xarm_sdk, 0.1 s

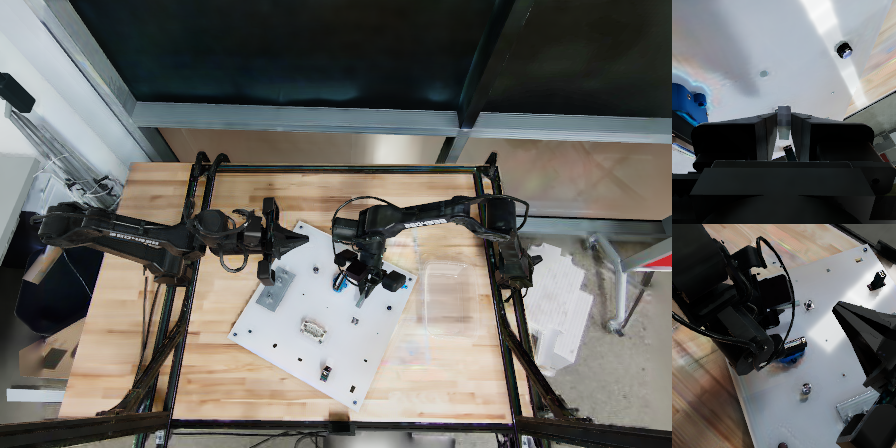R 399 58 78, 11 65 -75, -79 51 33, 10. Camera 469 303 1037, 1 -42 -91, -100 -1 0
arm.set_servo_cartesian([399.3, 58.4, 78.2, 156.3, 34.8, -137.0])
arm.set_gripper_position(103)

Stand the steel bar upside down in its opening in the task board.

arm.set_servo_cartesian([405.5, 103.5, 89.1, 144.5, 22.2, -163.3])
arm.set_gripper_position(0)
